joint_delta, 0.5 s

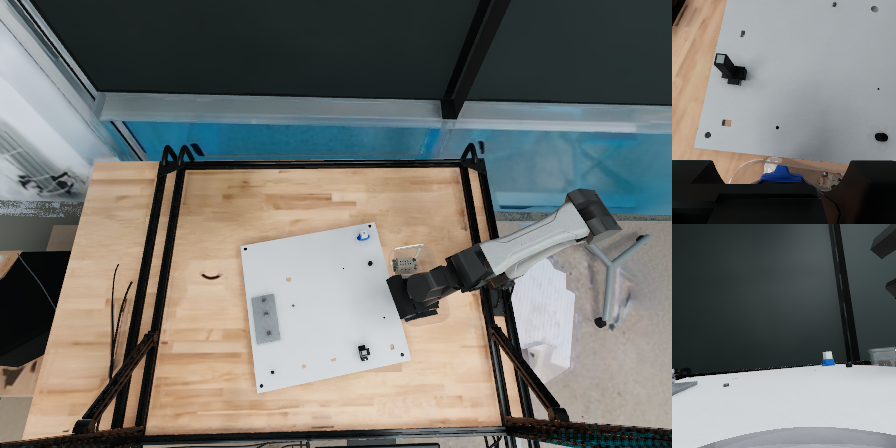R joints 19 69 40 -31 1 2, 237 78 60, 48 13 -87, 29 -96 1, 45. Camera 451 302 1063, -2 -41 -91, -100 1 2

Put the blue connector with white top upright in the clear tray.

R494511455561494498489
